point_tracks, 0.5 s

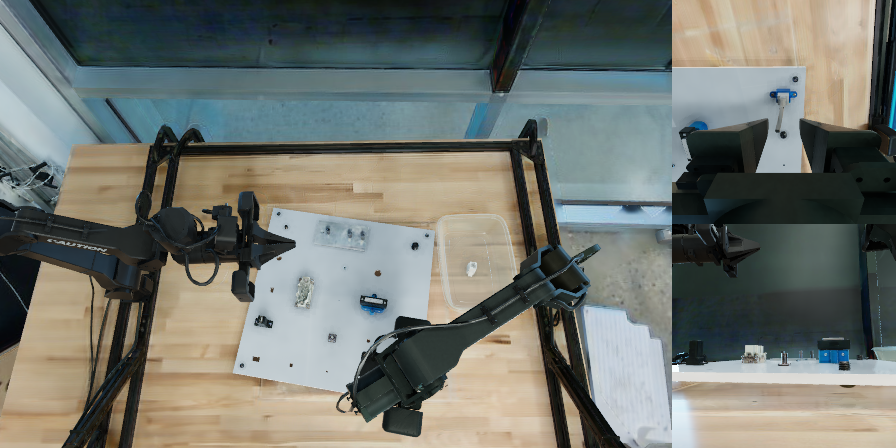R 123 280 857, 3 40 92, -17 90 -39, 31. Camera 1039, -3 -40 -91
0: (411.8, 371.0, 0.748)
1: (405.9, 364.4, 0.867)
2: (402.6, 393.7, 0.847)

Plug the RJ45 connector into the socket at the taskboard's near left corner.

0: (412.9, 369.7, 0.731)
1: (406.9, 362.7, 0.851)
2: (403.4, 393.2, 0.831)
